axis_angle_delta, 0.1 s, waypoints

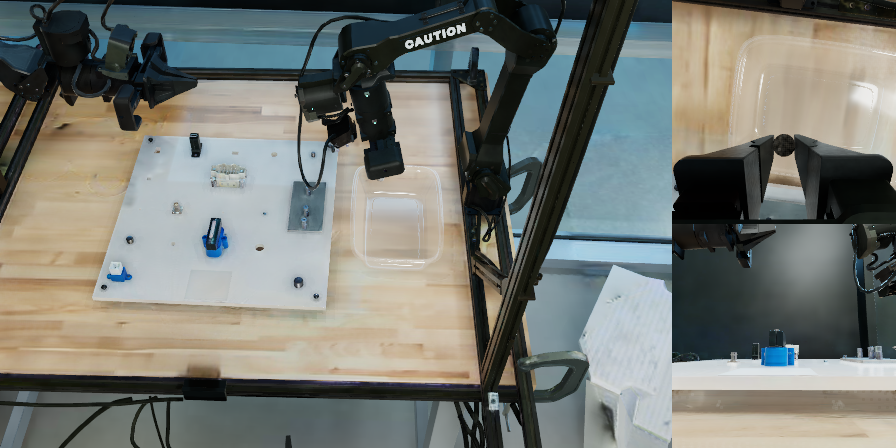R 181 10 126, -22 -3 -98, -12 99 0, 16. Camera 237 900 1015, 2 -64 -76, -100 -3 0

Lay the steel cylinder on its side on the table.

position: 0.7 -6.4 0.1; rotation: 0.12 -0.92 0.38 12.9; gripper: 0.0
